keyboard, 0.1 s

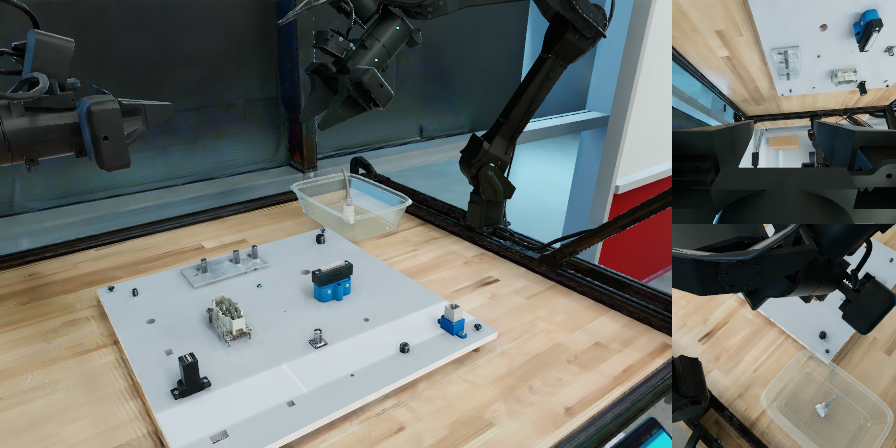R -31 163 768, -64 67 -37, 47 -4 -88, 63. Camera 396, 0 40 92, 100 0 0

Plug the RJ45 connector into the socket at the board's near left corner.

> d2 f6 w12 i2 l3 x6
